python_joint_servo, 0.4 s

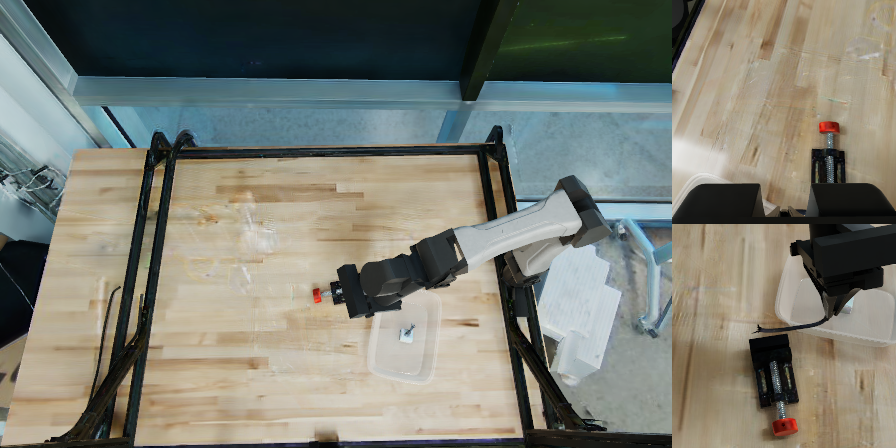R joints 16 92 76 -40 2 1, 369 100 153, 55 12 -82, 24 -97 2, 5. Camera 446 319 1074, -1 -40 -92, -100 1 0
arm.servo_j([0.277, 1.605, 1.331, -0.695, 0.031, 0.016])
arm.gripper.move(0.005)

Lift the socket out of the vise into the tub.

arm.servo_j([0.419, 1.839, 1.613, -1.052, 0.124, 0.206])
arm.gripper.move(0.000)
